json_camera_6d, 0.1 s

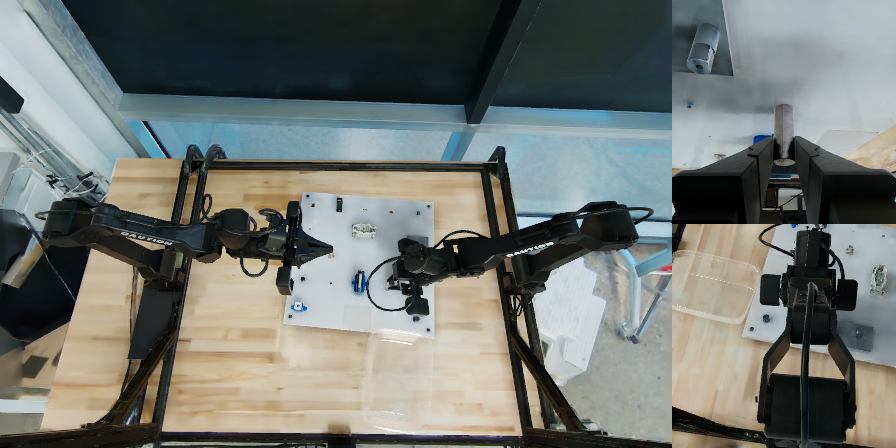R 142 153 1002, -62 35 70, 4 91 -42, 16. Camera 1039, 0 -42 -91
{"arm": {"position": [0.142, 0.153, 1.002], "rotation": [0.786, 0.227, 0.575, 0.043, 0.908, -0.417], "gripper": 0.016}}

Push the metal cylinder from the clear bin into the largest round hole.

{"arm": {"position": [0.140, 0.155, 1.005], "rotation": [0.813, 0.212, 0.543, 0.043, 0.907, -0.419], "gripper": 0.000}}
